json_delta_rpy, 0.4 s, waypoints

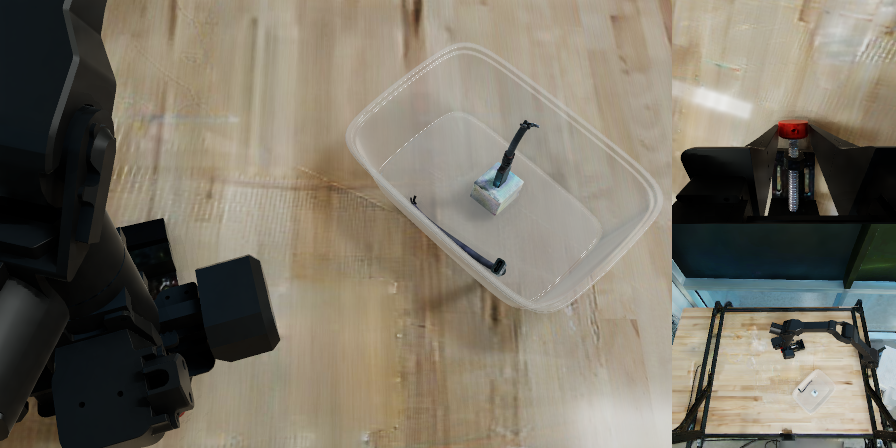R 488 -78 30, 23 14 -96, 27 -96 -8, 32. Camera 637 38 556, -47 1 -88, -1 100 1

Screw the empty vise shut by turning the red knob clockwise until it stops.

{"arm": {"position": {"x": -1.1, "y": 1.5, "z": -0.8}, "rotation": {"roll": -11.4, "pitch": -3.5, "yaw": 0.2}, "grip": 0.32}}
